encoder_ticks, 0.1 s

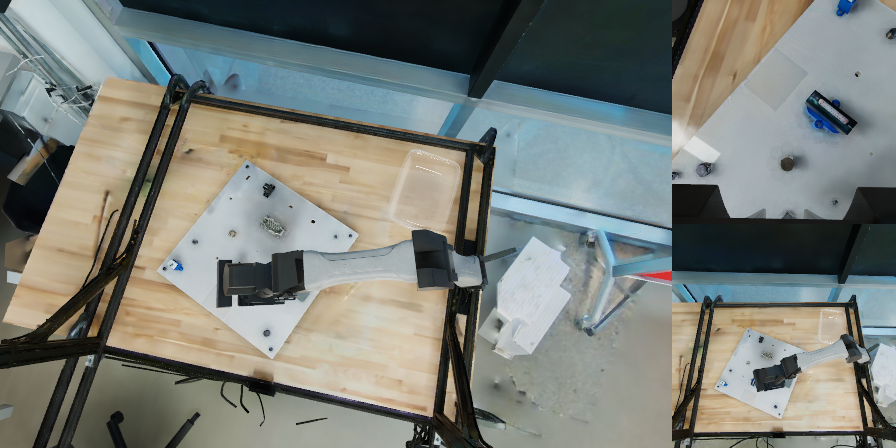R joints 16 125 114 -52 -1 0, 474 140 101, 42 15 -89, 28 -96 -2, 33. Camera 313 166 945, 5 -24 -97, -98 -21 0
2229,3472,3348,1452,2032,2051,33

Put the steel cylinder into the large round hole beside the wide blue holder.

2232,3466,3351,1434,2044,2047,34
